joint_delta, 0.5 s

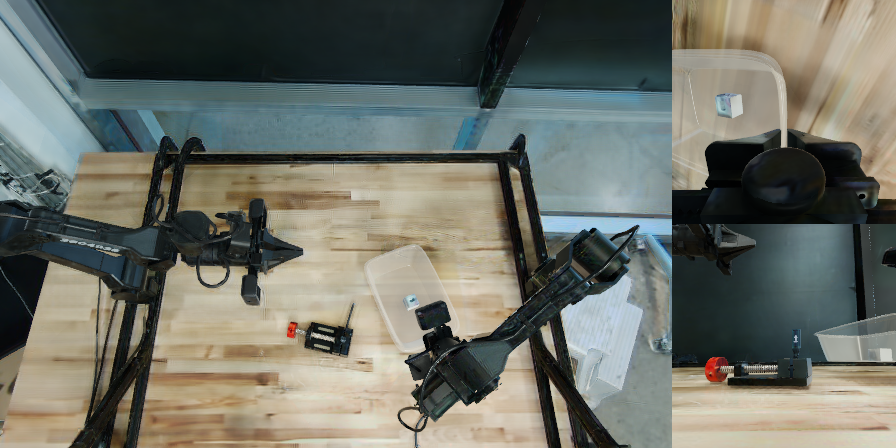R joints 39 106 74 -67 24 20, 271 130 84, 14 -40 -91, -32 85 -42, 6. Camera 468 304 1028, 0 -43 -90, -100 0 0

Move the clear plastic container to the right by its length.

R382401379577517370494
